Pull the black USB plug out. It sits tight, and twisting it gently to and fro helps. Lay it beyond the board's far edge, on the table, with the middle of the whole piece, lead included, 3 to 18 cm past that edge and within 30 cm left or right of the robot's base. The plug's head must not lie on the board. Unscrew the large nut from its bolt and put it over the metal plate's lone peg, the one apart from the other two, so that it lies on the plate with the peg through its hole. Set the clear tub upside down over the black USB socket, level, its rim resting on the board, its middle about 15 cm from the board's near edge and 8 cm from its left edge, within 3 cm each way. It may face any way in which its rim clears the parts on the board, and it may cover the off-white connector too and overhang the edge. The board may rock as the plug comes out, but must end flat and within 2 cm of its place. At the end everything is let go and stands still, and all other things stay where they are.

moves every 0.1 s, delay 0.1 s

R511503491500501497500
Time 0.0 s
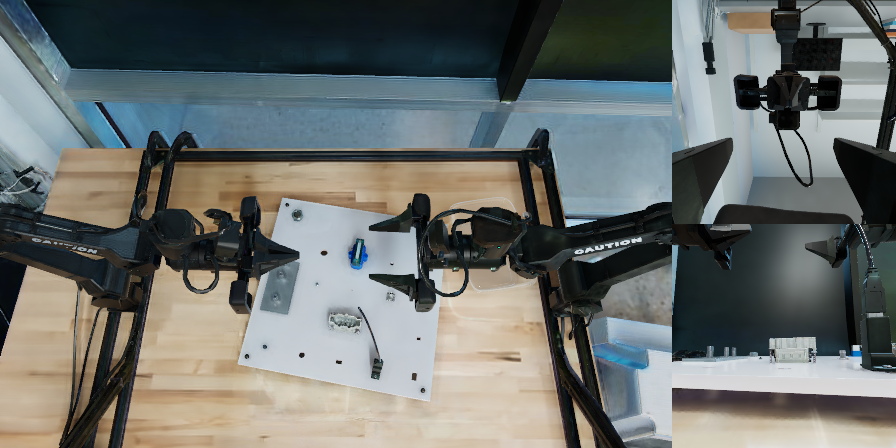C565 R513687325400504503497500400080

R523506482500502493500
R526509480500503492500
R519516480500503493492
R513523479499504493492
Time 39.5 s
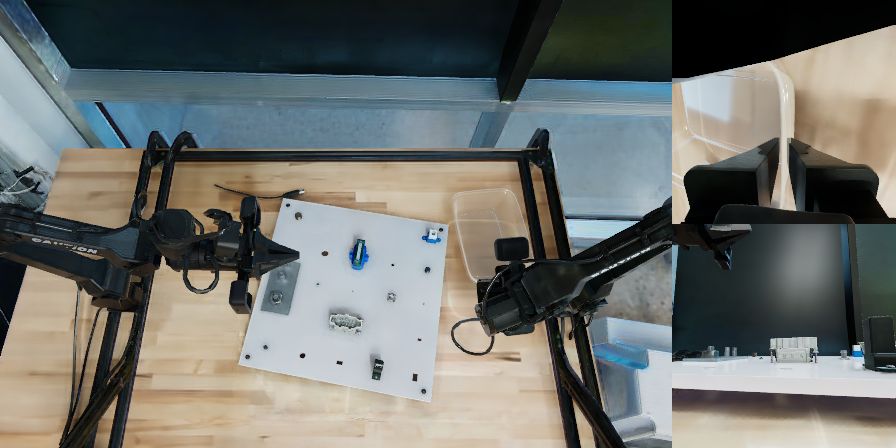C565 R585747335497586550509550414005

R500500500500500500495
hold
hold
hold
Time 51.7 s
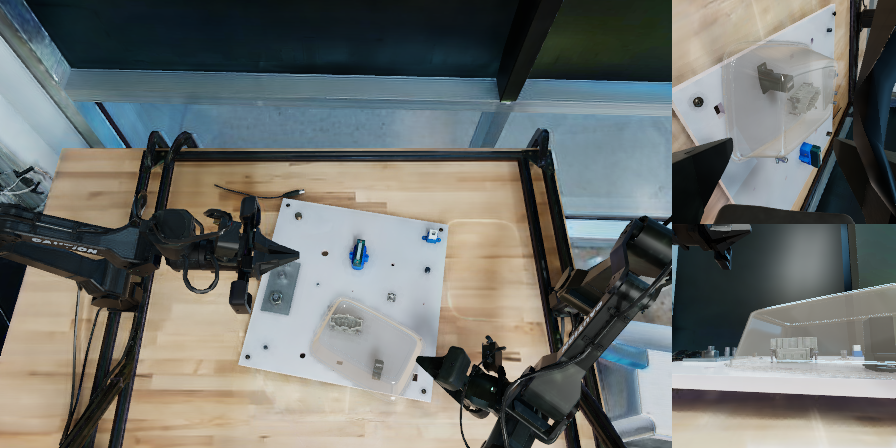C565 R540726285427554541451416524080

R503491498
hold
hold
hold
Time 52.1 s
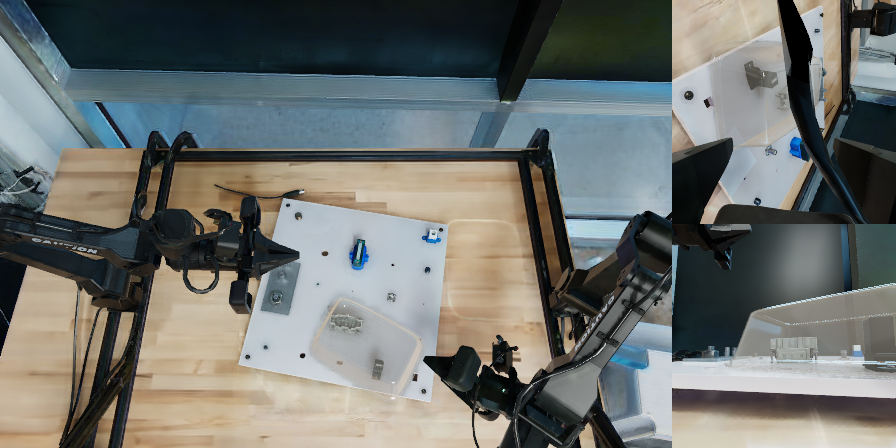C565 R541721285427554541452416524080

hold
hold
hold
hold
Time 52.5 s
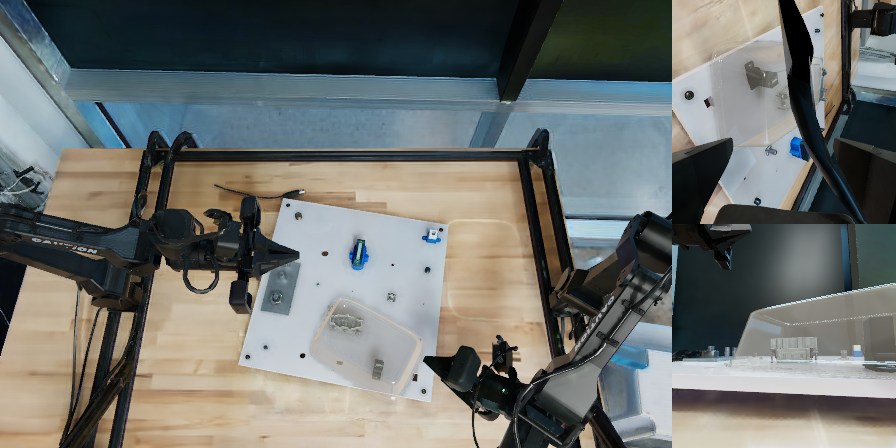C565 R541721285427554541451416524080

hold
hold
hold
hold
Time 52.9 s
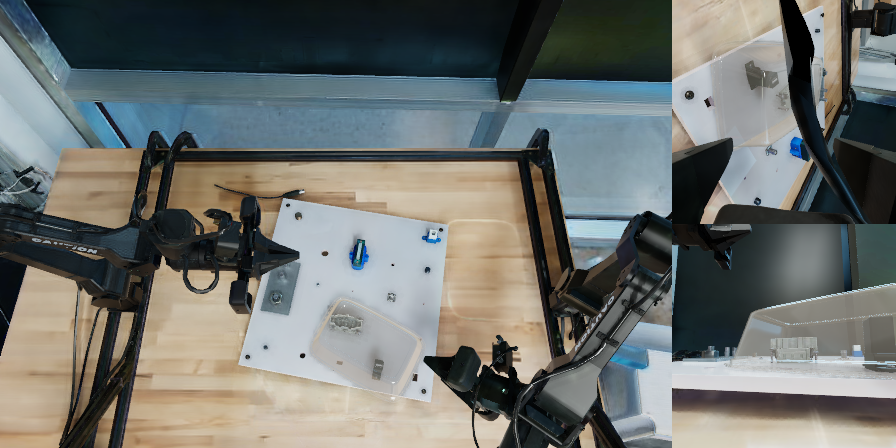C565 R541721285427554541451416524080

hold
hold
hold
hold
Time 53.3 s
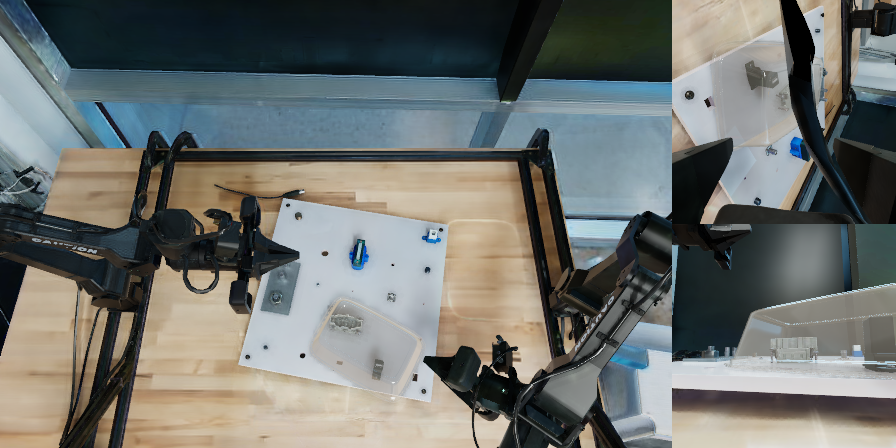C565 R541721285427554541451416524080

done
